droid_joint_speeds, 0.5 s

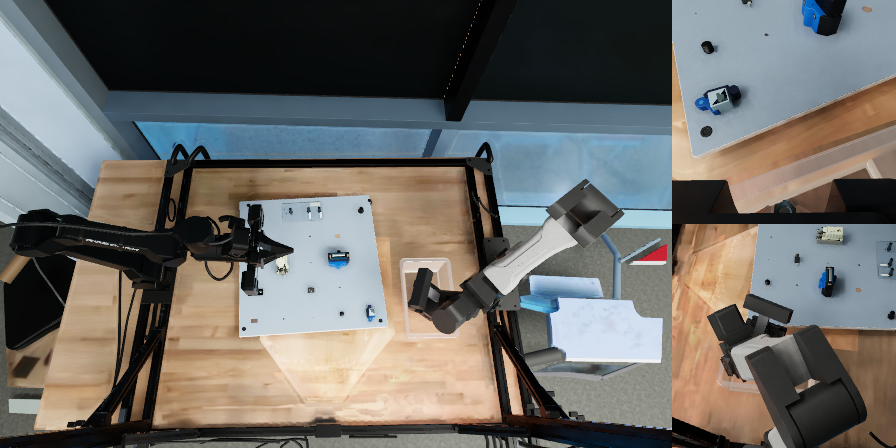R joints 36 78 22 -4 36 44, 239 83 20, 67 -23 -70, -31 -95 1, 21. Camera 458 304 1078, -1 -39 -92, -100 0 1

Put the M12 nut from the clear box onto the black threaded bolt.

[0.00, 0.07, 0.05, -0.07, 0.03, 0.14, 0.68]
